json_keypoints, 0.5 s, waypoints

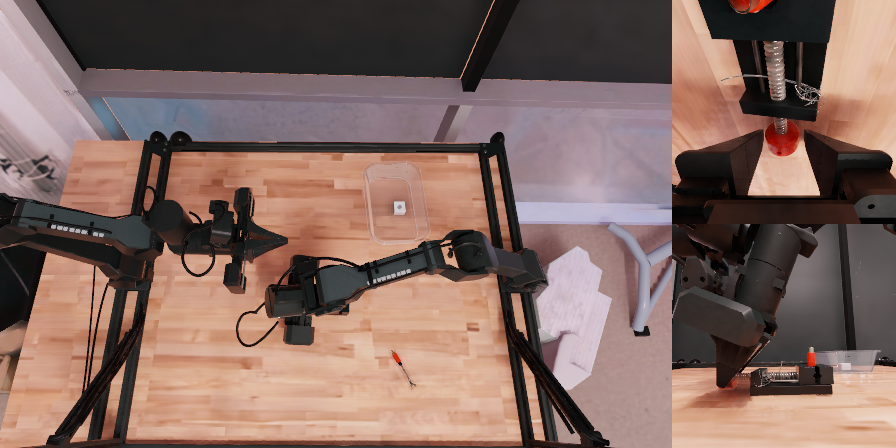R 531 54 24, 37 -19 -91, 6 98 -18, 39. Camera 478 299 1037, -4 -40 -92, -100 1 4
{"arm": {"points": [487.3, 76.9, 133.4, 529.3, 24.5, 29.6, 533.1, 82.9, 18.8]}}

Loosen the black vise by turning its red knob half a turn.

{"arm": {"points": [488.5, 119.8, 117.1, 529.4, 32.5, 40.4, 532.8, 78.9, 9.7]}}
